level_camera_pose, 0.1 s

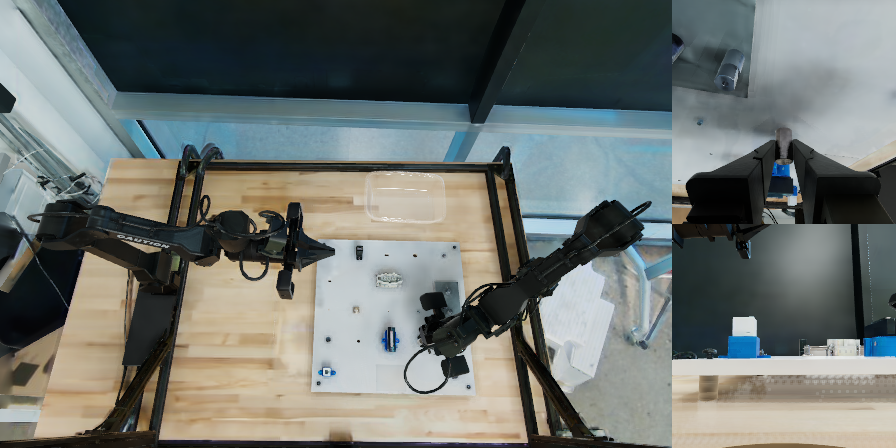R 216 1010 160, -47 88 -10, 22 1 -97, 16. Camera 1059, 1 91 42, 100 -1 0
R554753290453588490522501403016

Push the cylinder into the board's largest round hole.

R554754290453588490523501403000
